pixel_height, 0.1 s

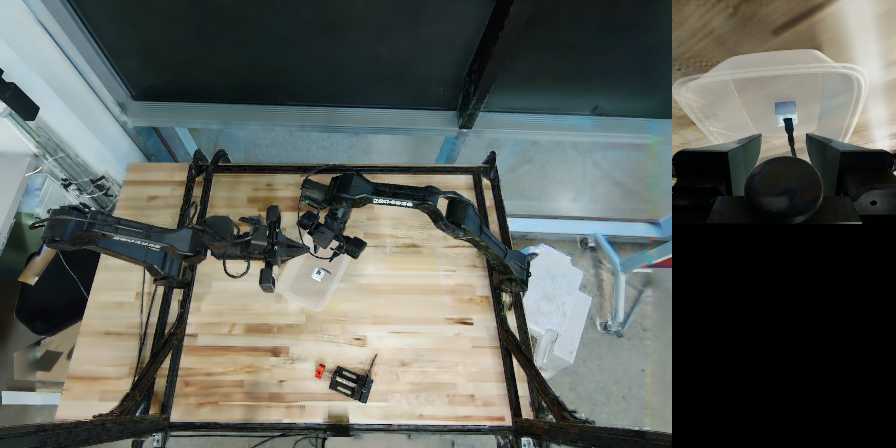R -34 962 352, -29 83 -47, 85 -1 -53, 43. Camera 1039, 0 91 42, 100 0 0

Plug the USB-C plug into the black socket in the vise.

R323255075501489500501
